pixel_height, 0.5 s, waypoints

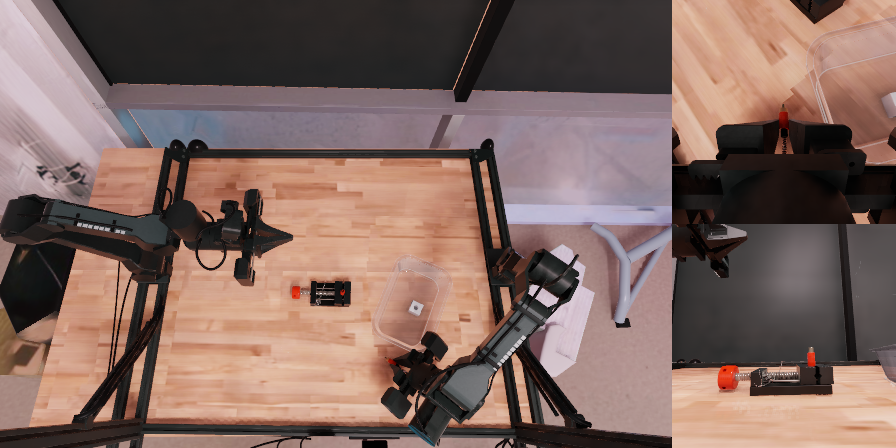R 164 981 81, -45 83 33, 62 3 78, 10. Camera 1025, 3 92 40, 100 -3 0

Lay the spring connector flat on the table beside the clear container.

R393365021508495503490
